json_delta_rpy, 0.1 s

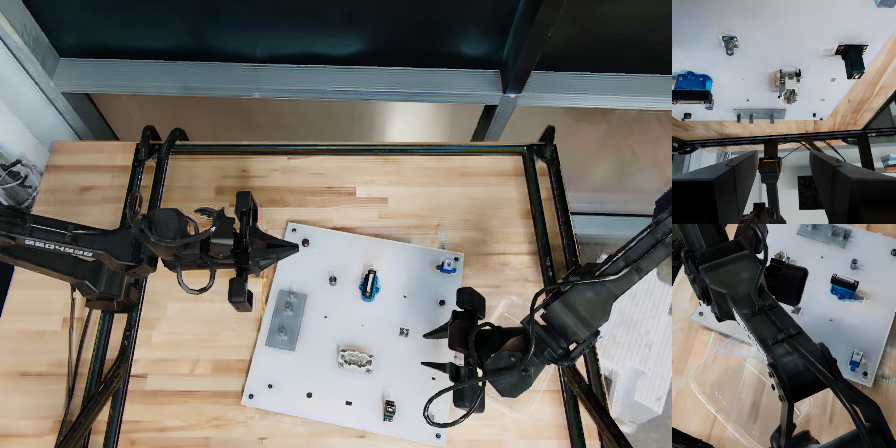R 319 134 177, 76 -8 -64, 13 99 3, 41. Camera 471 302 1025, 0 -42 -91, -100 -1 0

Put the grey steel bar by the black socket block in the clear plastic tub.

{"arm": {"position": {"x": -4.1, "y": 10.4, "z": -9.6}, "rotation": {"roll": 0.2, "pitch": 2.4, "yaw": -0.4}, "grip": 0.50}}
